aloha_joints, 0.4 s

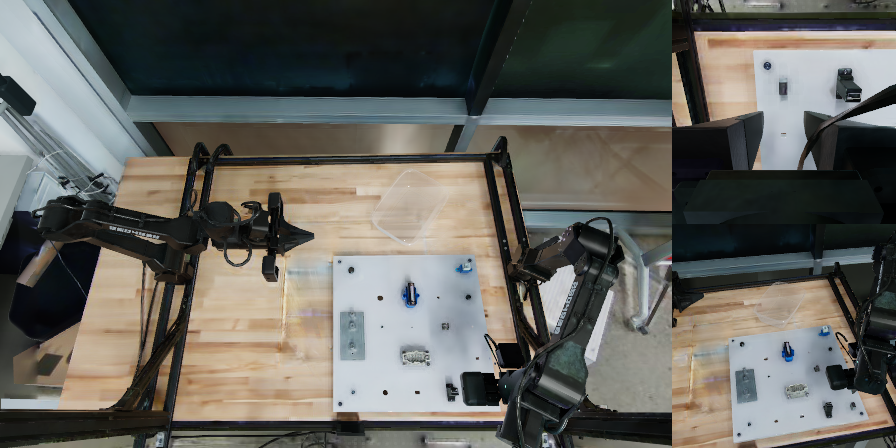R joints 63 103 89 -75 0 153, 152 301 136, 0 1 -100, 100 0 0, 31. Camera 469 335 1022, 2 -43 -90, -100 0 -2
[1.101, 1.805, 1.550, -1.308, -0.002, 2.673, 0.39]

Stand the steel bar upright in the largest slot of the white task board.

done
